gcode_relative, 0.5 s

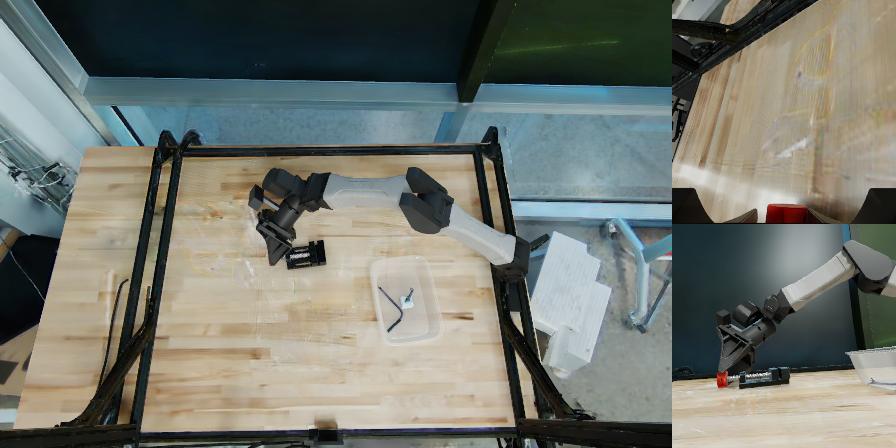R 595 -41 27, 62 57 -53, 12 -74 -66, 43. Camera 445 322 1072, -1 -40 -92, -100 1 0

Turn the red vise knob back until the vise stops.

G91 G1 X0.7 Y-0.2 Z1.1 A-0.2 B0.1 C0.0 S17.9
